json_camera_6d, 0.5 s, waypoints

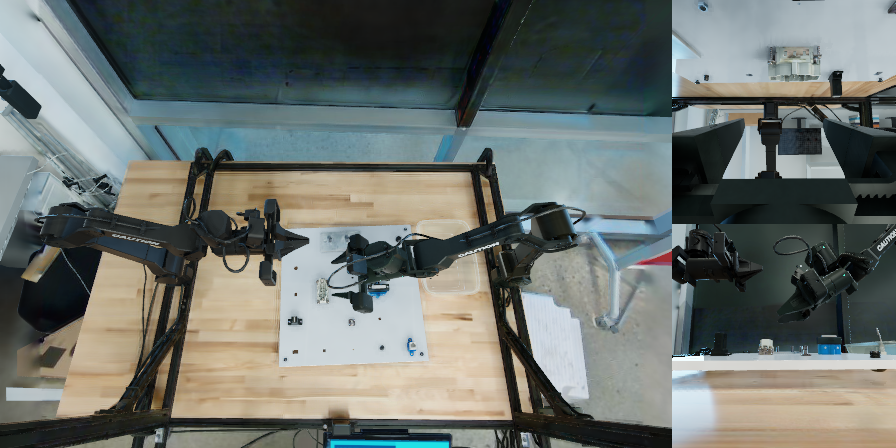R 1 137 920, -84 25 48, 2 90 -42, 80. Camera 1017, 0 -42 -91
{"arm": {"position": [0.001, 0.137, 0.920], "rotation": [0.538, 0.347, 0.768, 0.024, 0.905, -0.425], "gripper": 0.080}}

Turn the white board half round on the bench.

{"arm": {"position": [-0.032, 0.182, 0.978], "rotation": [0.643, 0.297, 0.706, 0.047, 0.905, -0.423], "gripper": 0.080}}
